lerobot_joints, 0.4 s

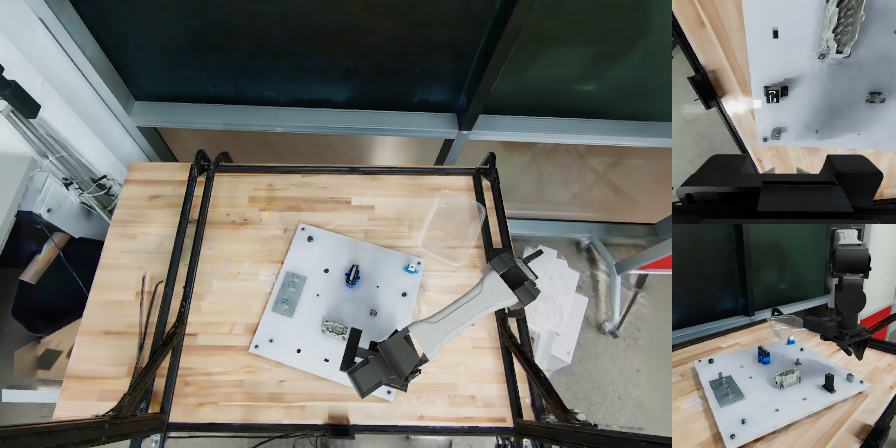R joints 32 126 111 -74 -3 48, 317 251 94, -2 6 -100, -27 -96 -5, 32. Camera 480 295 1012, 0 -42 -91, -100 -2 1
{"j1.pos": 32.3, "j2.pos": 126.2, "j3.pos": 111.3, "j4.pos": -74.3, "j5.pos": -3.4, "j6.pos": 48.2, "grip.pos": 43}

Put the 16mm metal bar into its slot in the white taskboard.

{"j1.pos": 31.0, "j2.pos": 119.1, "j3.pos": 107.2, "j4.pos": -77.4, "j5.pos": -2.1, "j6.pos": 46.9, "grip.pos": 42}
